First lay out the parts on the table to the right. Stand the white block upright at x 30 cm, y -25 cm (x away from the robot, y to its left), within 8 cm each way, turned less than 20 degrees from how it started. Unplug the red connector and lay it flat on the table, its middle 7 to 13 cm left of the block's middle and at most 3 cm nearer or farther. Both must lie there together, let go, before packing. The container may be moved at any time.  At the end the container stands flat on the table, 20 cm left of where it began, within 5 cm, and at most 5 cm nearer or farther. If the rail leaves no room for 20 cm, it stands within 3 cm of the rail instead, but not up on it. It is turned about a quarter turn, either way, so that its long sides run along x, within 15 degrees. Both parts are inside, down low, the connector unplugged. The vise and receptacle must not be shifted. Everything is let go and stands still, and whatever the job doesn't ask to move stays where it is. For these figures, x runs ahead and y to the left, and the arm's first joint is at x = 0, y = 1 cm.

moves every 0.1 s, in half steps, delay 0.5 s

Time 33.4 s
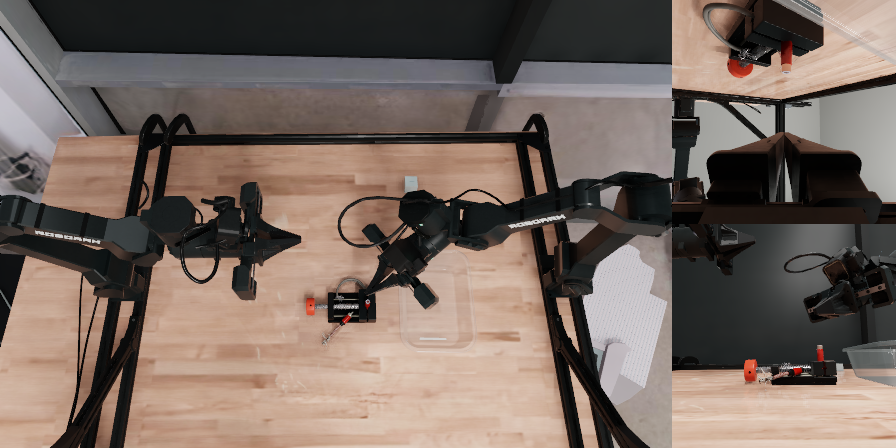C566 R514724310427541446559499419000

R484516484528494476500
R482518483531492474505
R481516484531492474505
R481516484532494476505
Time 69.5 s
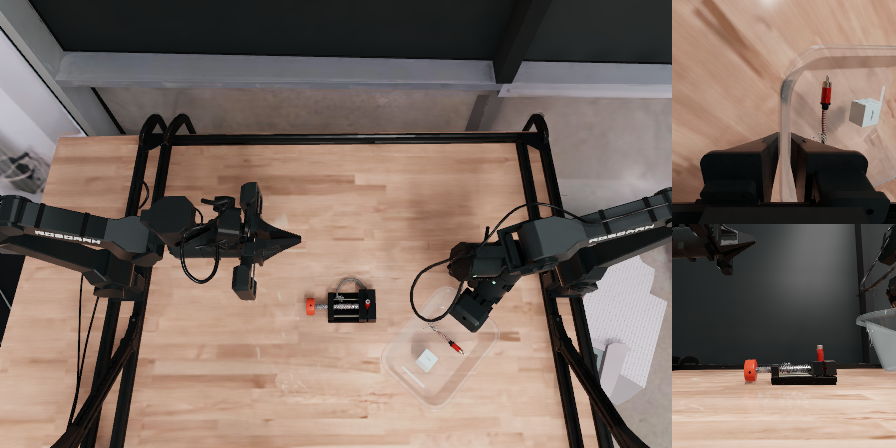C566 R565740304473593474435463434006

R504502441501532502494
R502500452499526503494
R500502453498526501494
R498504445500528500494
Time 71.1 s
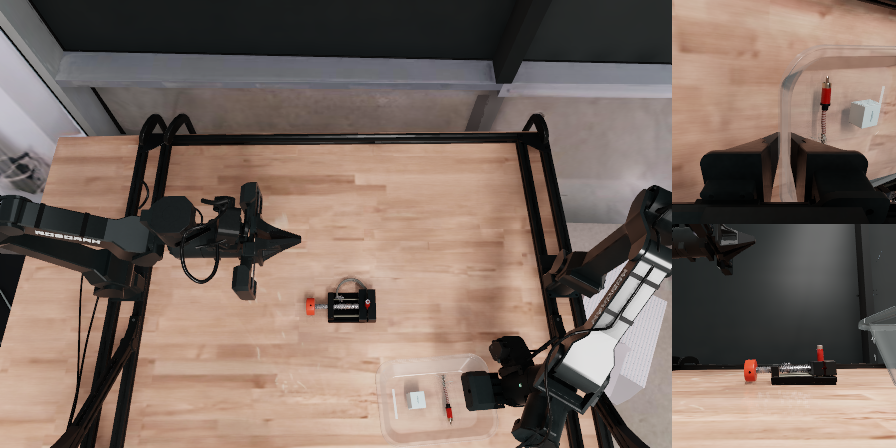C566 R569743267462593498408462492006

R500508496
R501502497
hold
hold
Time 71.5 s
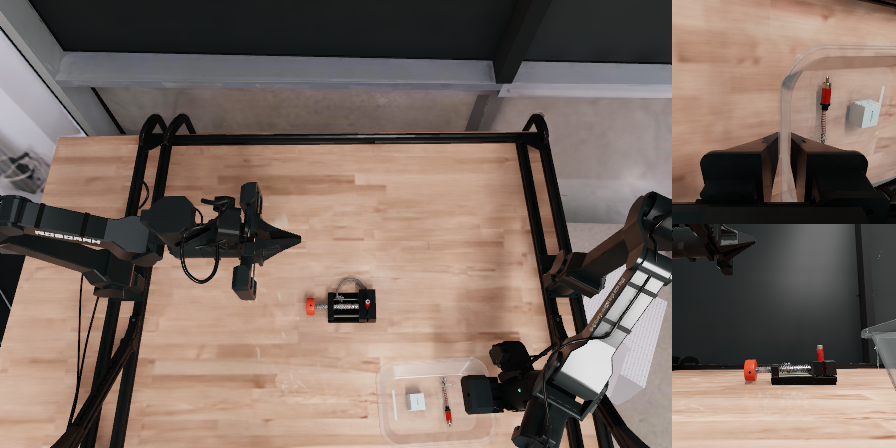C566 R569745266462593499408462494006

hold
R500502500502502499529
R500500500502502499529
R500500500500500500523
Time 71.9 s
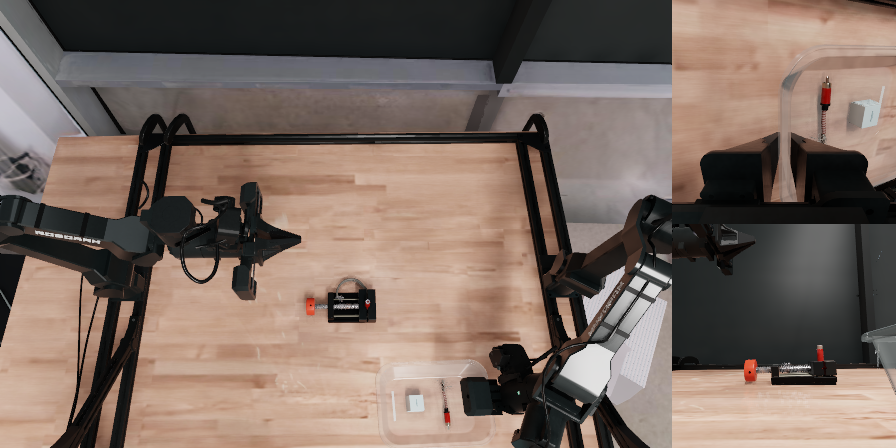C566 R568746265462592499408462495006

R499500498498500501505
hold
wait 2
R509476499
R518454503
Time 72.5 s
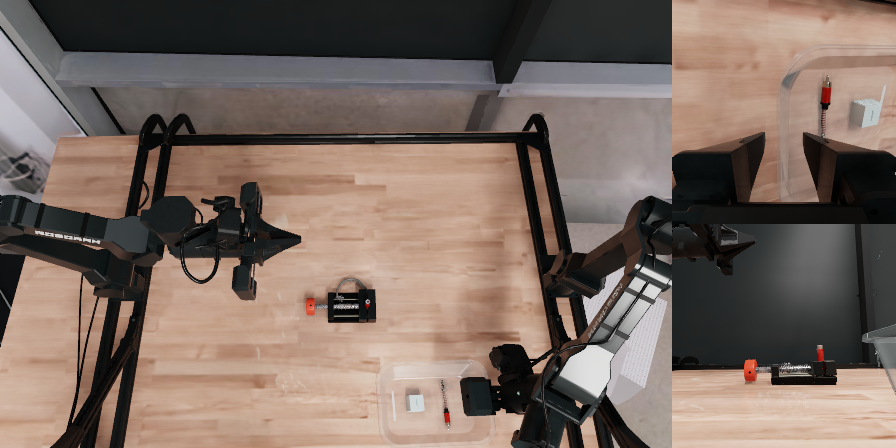C566 R568746265462593500408462496034

R521422508
R520406514
R511420514
R503444517
R499474510
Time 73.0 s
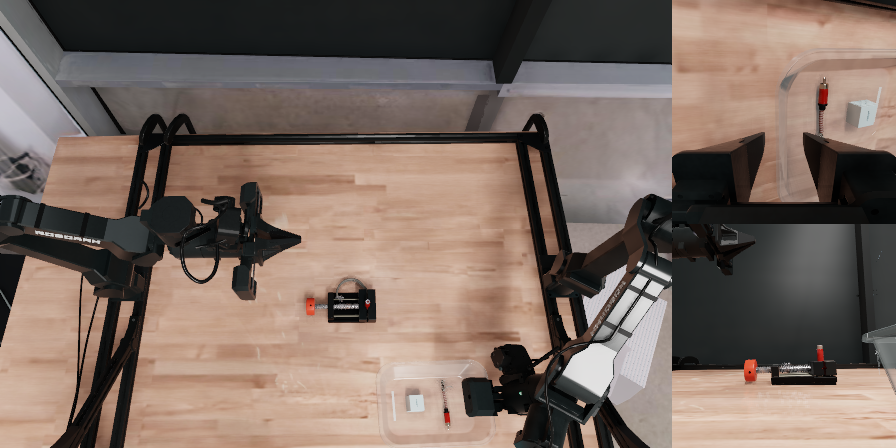C566 R569743265462592499408462496034

R499490503
hold
hold
hold
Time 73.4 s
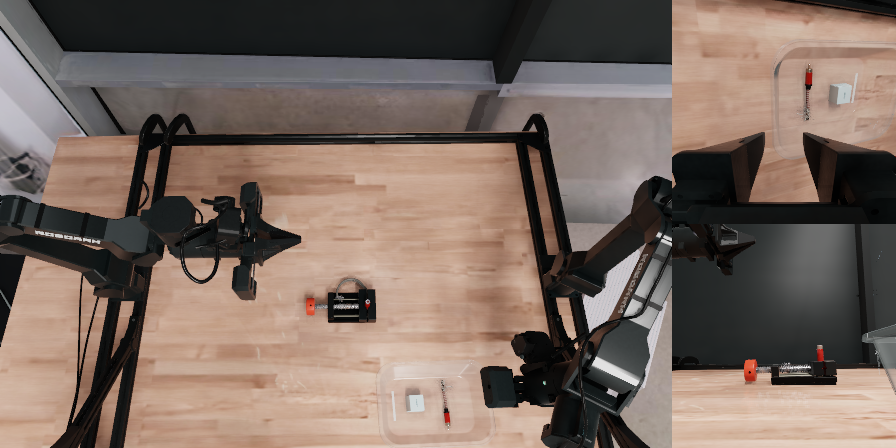C566 R573728267462592499408462496034

hold
hold
hold
hold
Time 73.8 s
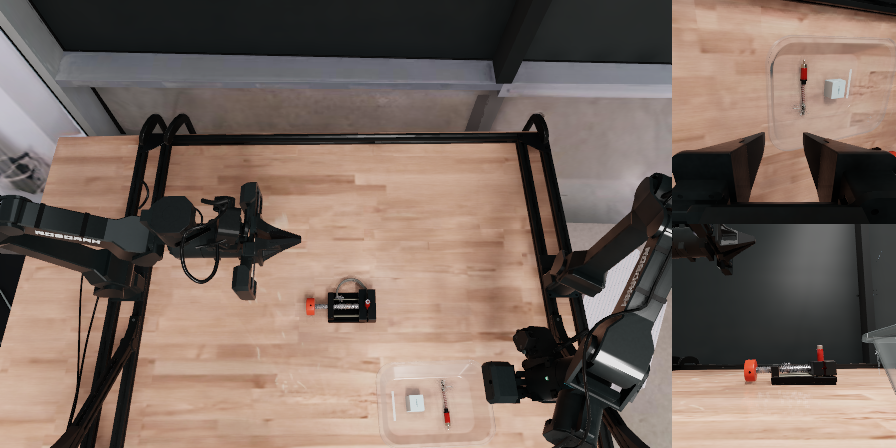C566 R572725268462592499408462496034

hold
hold
hold
hold
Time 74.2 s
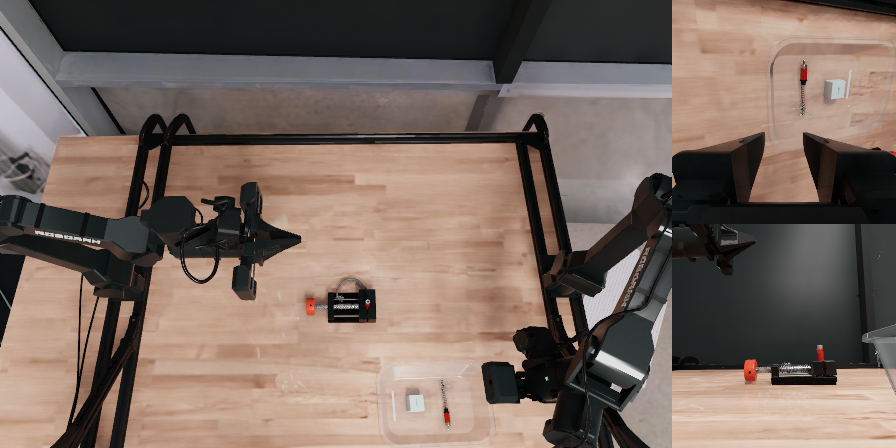C566 R572725268462592499408462496034

hold
hold
hold
hold
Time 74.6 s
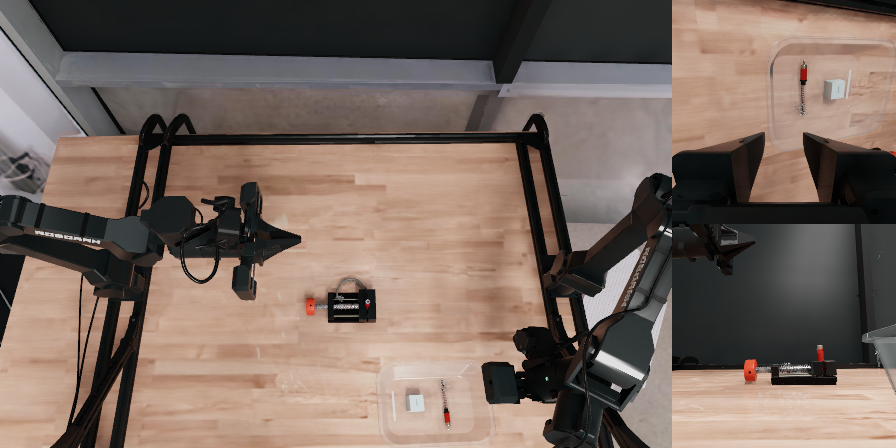C566 R572725268462592499408462496034

done
